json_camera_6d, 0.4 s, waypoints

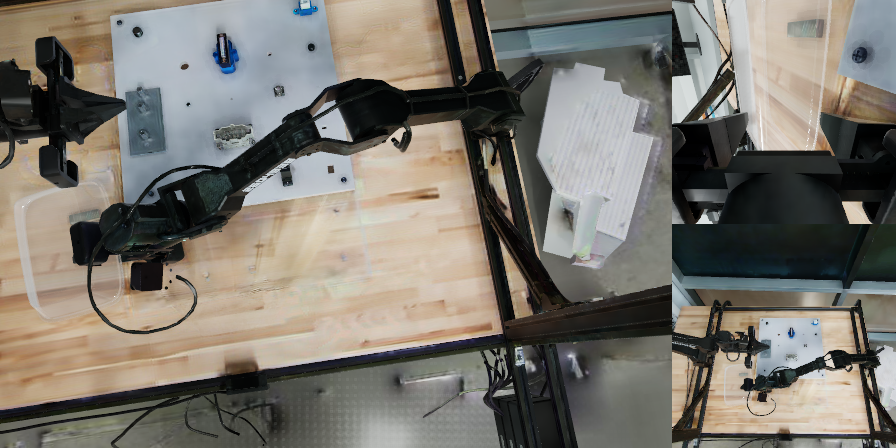R -372 53 944, -81 33 49, 53 4 85, 79. Camera 983, 0 -22 -98
{"arm": {"position": [-0.372, 0.053, 0.944], "rotation": [-0.256, -0.945, 0.205, 0.527, 0.041, 0.849], "gripper": 0.079}}

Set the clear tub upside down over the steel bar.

{"arm": {"position": [-0.315, 0.037, 0.945], "rotation": [-0.256, -0.945, 0.205, 0.521, 0.044, 0.852], "gripper": 0.080}}
